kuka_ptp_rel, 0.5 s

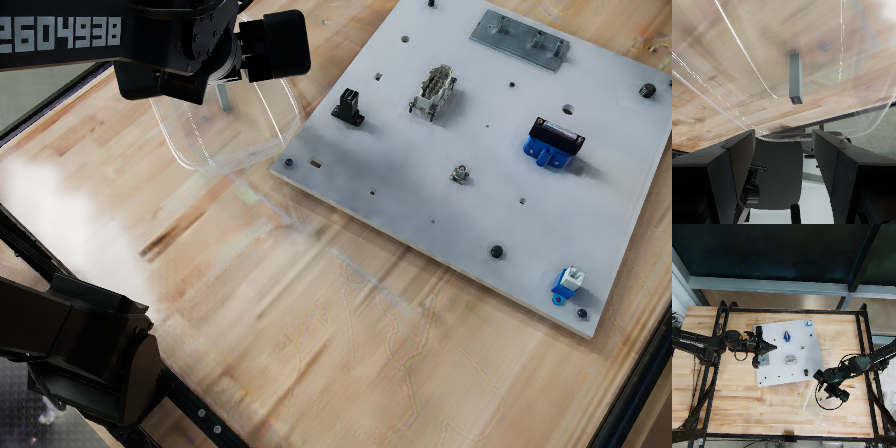R joints 22 81 41 -14 -16 -24, 301 171 98, 41 47 -78, -77 63 -3, 44. Camera 53 -202 551, 35 29 -89, 65 -76 1

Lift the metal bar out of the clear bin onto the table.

PTP_REL {A1 0.71, A2 3.37, A3 2.41, A4 -2.55, A5 -1.25, A6 -1.85}
GRIP(43.6)
